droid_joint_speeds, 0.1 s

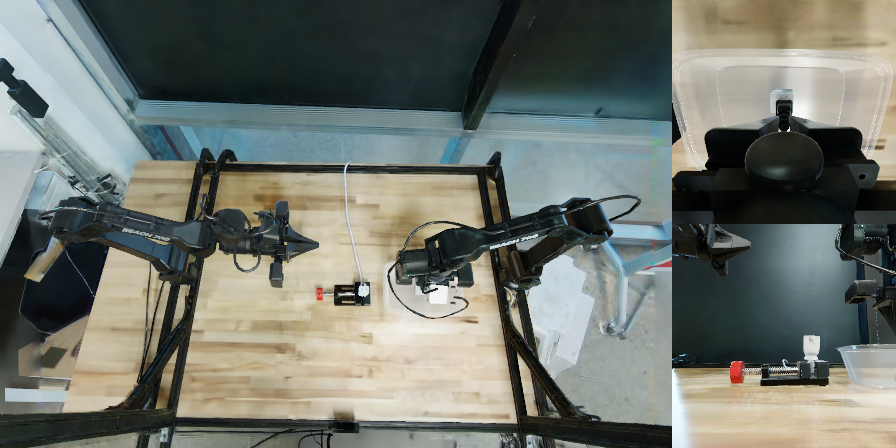R joints 7 88 57 -58 0 -82, 252 28 84, 1 1 -100, -100 2 -1, 10. Camera 488 315 1041, 1 -42 -91, -100 -2 0

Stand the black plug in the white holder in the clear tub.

[0.00, 0.04, -0.02, 0.07, 0.00, 0.00, 1.00]
